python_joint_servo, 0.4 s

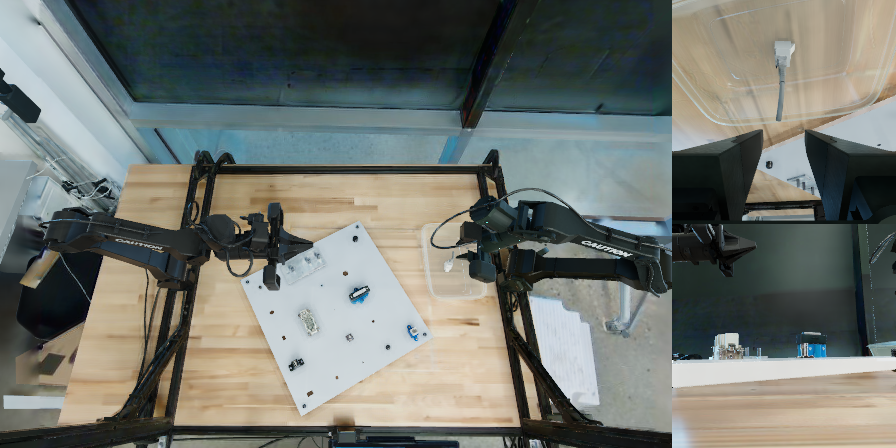R joints -20 40 40 -63 -5 -10, 167 -43 139, 45 -6 -89, 15 99 0, 33. Camera 478 300 1034, 1 -42 -91, -100 -1 0
arm.servo_j([-0.342, 0.706, 0.704, -1.097, -0.090, -0.173])
arm.gripper.move(0.033)

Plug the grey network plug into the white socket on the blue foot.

arm.servo_j([-0.360, 0.716, 0.700, -1.112, -0.093, -0.191])
arm.gripper.move(0.032)
